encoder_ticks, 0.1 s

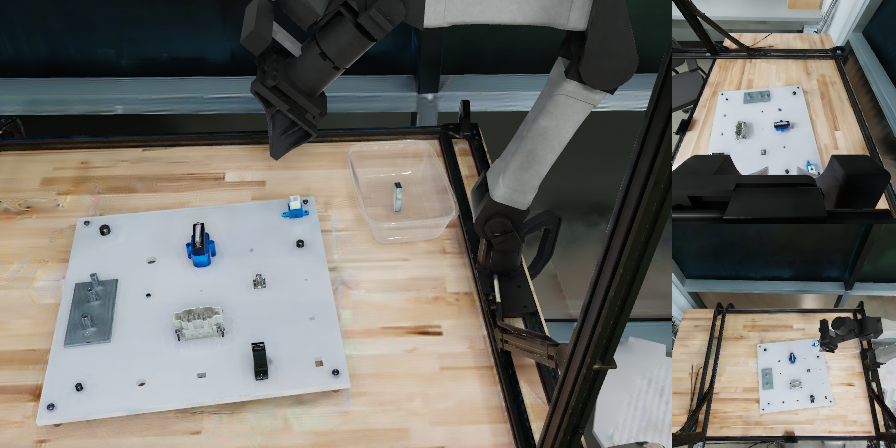R joints -5 71 70 -45 -3 -4, 316 -26 230, 70 -2 -71, -1 -100 2, 42. Camera 264 754 762, -2 -76 -66, -100 3 0
1986,2852,2849,1533,2019,2002,42

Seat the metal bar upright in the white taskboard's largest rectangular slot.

1907,2846,2832,1425,1964,1907,42
